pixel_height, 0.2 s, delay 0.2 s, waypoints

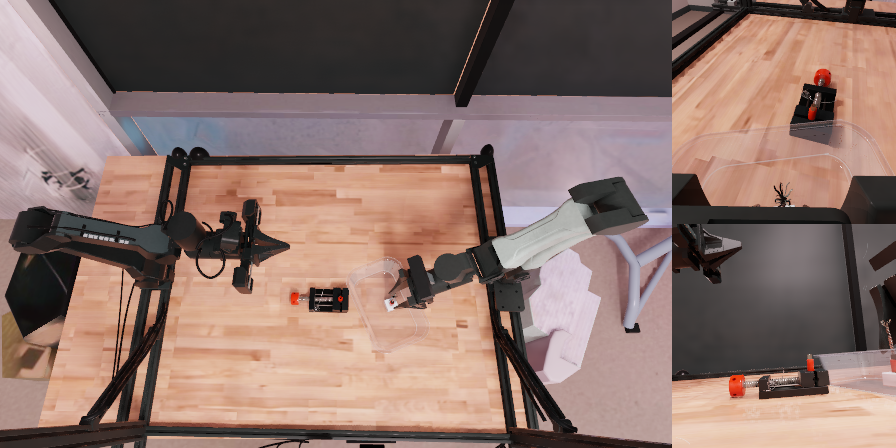R 156 1023 243, -84 49 -21, -25 0 97, 36. Camera 1084, 1 92 40, 100 -1 0

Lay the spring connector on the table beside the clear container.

R396299061500499499464
